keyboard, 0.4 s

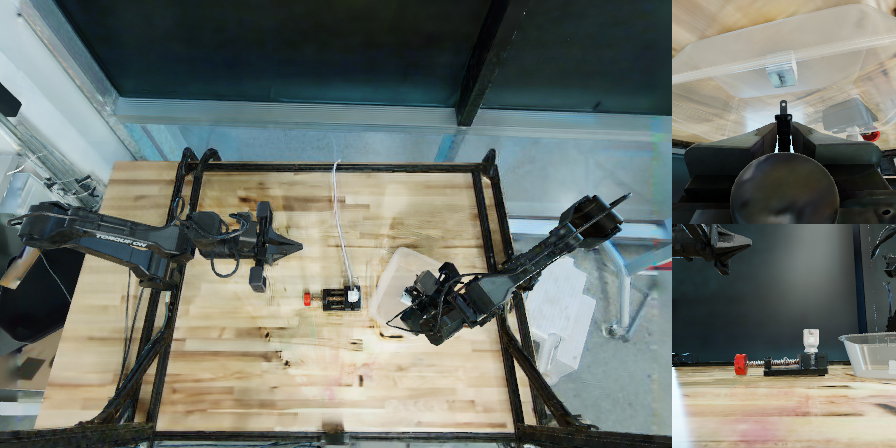R 196 946 261, -50 76 42, -66 -2 -75, 13. Camera 1023, 0 90 43, 100 -1 0

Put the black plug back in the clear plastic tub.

> d2 f10 w1 x13
